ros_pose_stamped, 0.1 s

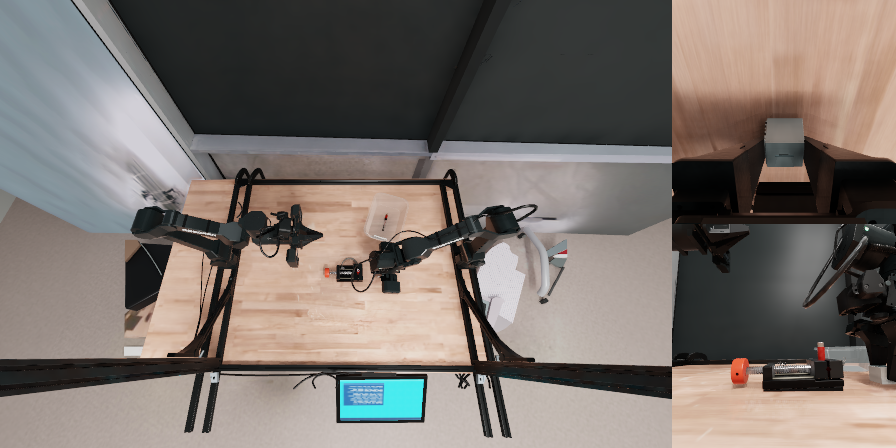R 321 48 19, 26 1 -97, -1 100 0, 28. Camera 484 338 1043, 1 -43 -90, -100 -1 -1
pose: {position: {x: 0.3209, y: 0.0478, z: 0.0188}, orientation: {x: -0.004, y: 0.991, z: 0.002, w: 0.131}}
gripper: {position: 0.0284}

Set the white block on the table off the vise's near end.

pose: {position: {x: 0.3209, y: 0.0474, z: 0.0176}, orientation: {x: -0.008, y: 0.991, z: 0.003, w: 0.130}}
gripper: {position: 0.0481}
